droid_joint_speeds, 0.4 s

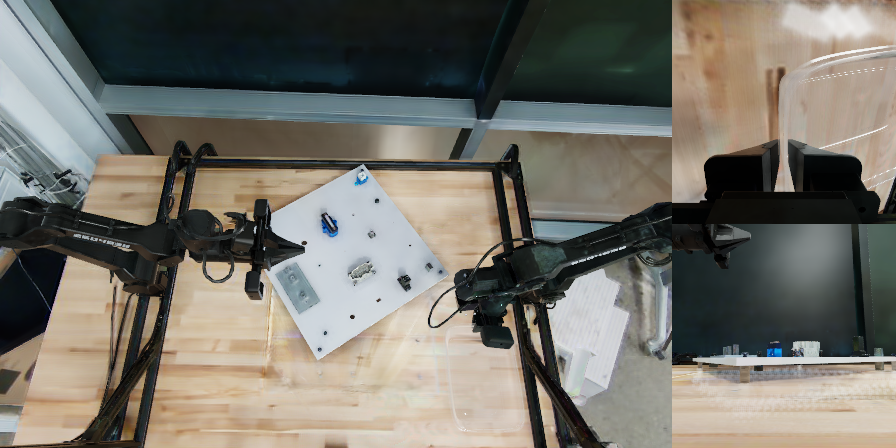R joints 12 56 24 -44 -20 16, 149 93 58, 15 38 -91, 0 92 38, 6. Camera 470 308 1050, 1 -43 -90, -100 -2 1

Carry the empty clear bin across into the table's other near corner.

[0.05, 0.02, -0.03, 0.07, 0.01, 0.06, 1.00]
